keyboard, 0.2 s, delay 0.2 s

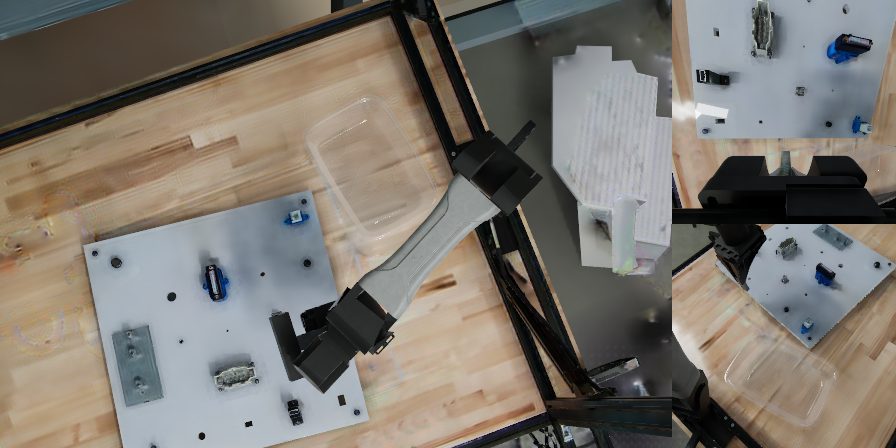R 36 1332 119, -20 97 9, -31 -16 94, 14. Camera 1442, 0 98 19, 100 0 0

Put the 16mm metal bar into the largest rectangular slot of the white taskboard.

> a5 f5 s27 e1 j2 x14
